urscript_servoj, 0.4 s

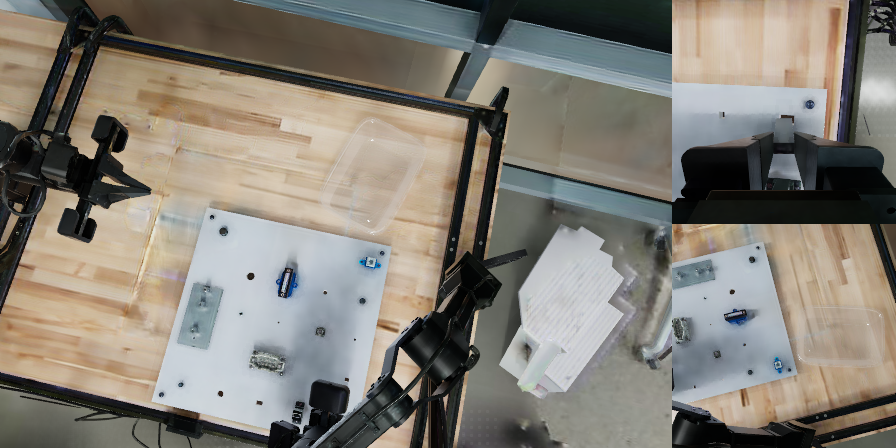R joints 56 124 100 -79 -4 54, 188 305 83, -19 -16 -97, -5 99 -15, 16. Camera 214 147 991, 5 -21 -98, -98 -22 0
servoj([0.9820, 2.1662, 1.7402, -1.3869, -0.0677, 0.9386])
rq_move(205)

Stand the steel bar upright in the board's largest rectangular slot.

servoj([0.9848, 2.1471, 1.7017, -1.3629, -0.0711, 0.9437])
rq_move(255)
